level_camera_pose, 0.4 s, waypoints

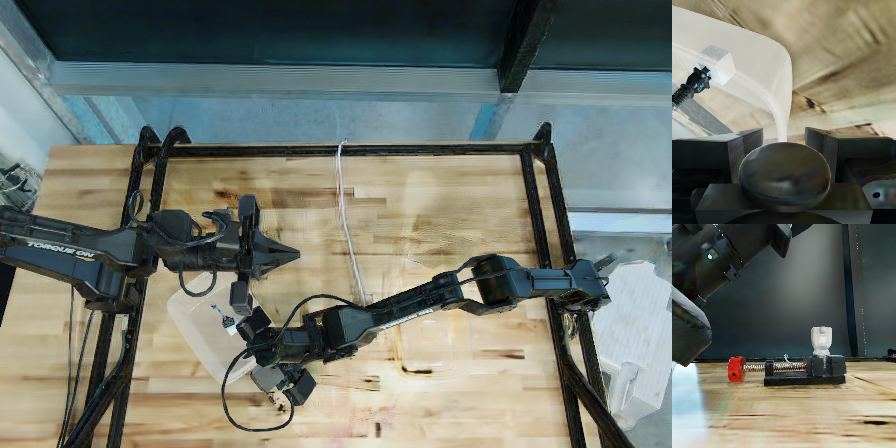R -162 984 163, -70 71 -7, 56 48 -68, 36. Camera 1031, -1 91 42, 100 1 0
R460746291430571493556548432036

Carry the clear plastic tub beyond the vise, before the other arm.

R466736287430571493556548432036
